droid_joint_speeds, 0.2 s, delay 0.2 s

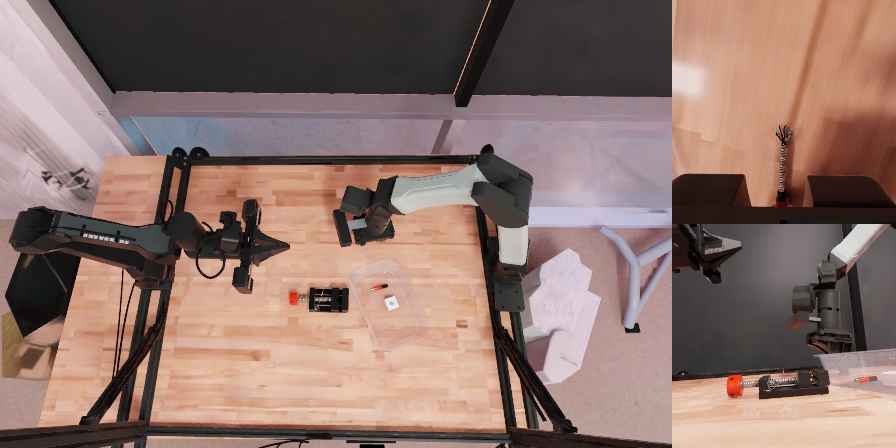R joints -16 112 70 -42 -4 -30, 310 -101 19, 11 4 -99, 24 -97 -1, 8. Camera 443 323 1084, 0 -40 -92, -100 -1 1

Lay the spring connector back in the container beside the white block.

[0.08, -0.22, 0.42, -0.65, 0.03, 0.16, 1.00]
